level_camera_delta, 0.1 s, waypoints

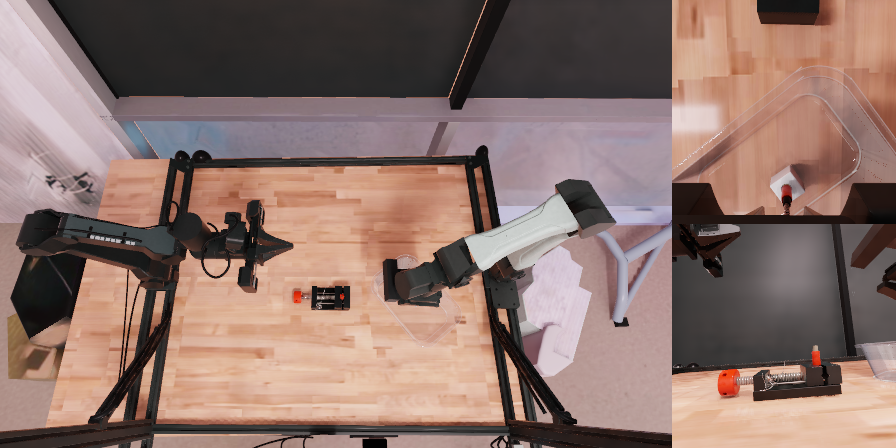R 231 1006 248, -25 97 0, 0 0 100, 34. Camera 1074, 1 92 40, 100 -2 0

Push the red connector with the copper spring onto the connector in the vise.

R501501501500500500500
